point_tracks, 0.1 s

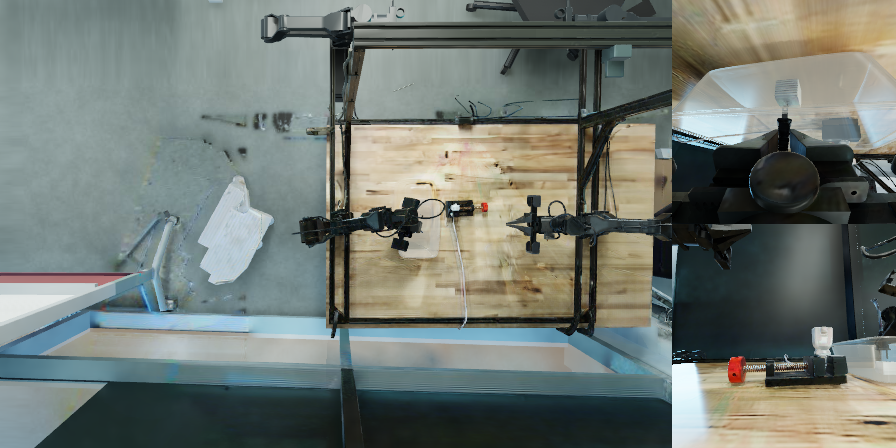R 292 14 1949, 68 19 70, 26 -97 1, 12. Camera 2009, 0 5 -100
0: (396.7, 221.5, 1.865)
1: (415.8, 232.3, 1.949)
2: (418.1, 223.6, 1.949)

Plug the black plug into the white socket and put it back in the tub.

0: (396.8, 221.4, 1.869)
1: (416.3, 230.6, 1.953)
2: (417.8, 225.2, 1.953)
